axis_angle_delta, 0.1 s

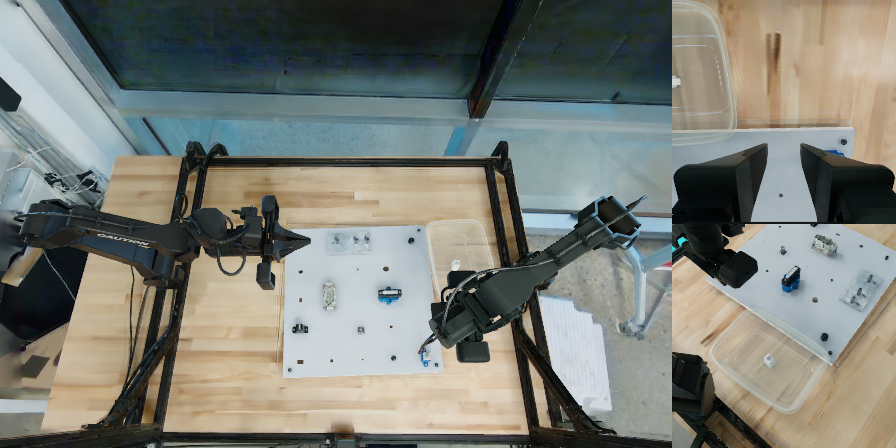R 205 127 128, 0 -1 -100, -2 100 -1, 29. Camera 475 294 1025, 1 -41 -91, -100 -1 0

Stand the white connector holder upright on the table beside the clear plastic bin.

position: -0.5 -3.6 -0.7; rotation: -0.01 0.01 -1.00 1.8; gripper: 3.0
